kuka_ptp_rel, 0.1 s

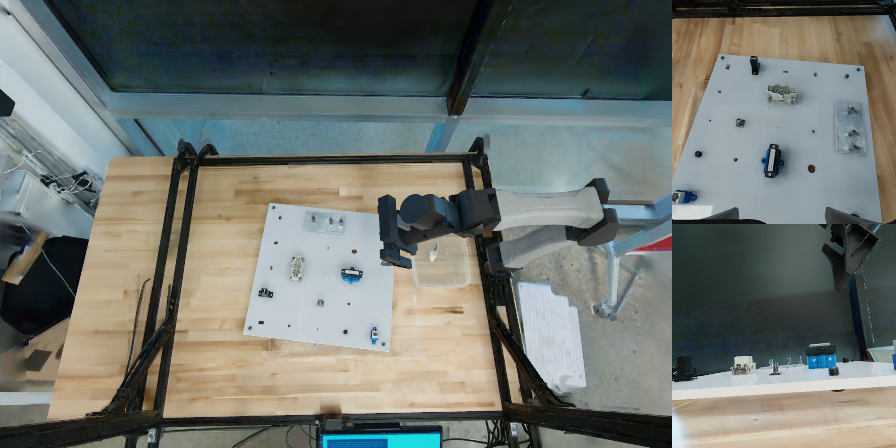R joints 0 73 70 -42 0 1, 332 0 209, 71 0 -71, -1 -100 -1, 74. Camera 456 296 1066, -1 -39 -92, -100 1 1

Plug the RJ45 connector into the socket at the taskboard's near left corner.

PTP_REL {A1 -0.42, A2 0.45, A3 1.13, A4 -3.91, A5 -0.03, A6 -0.02}
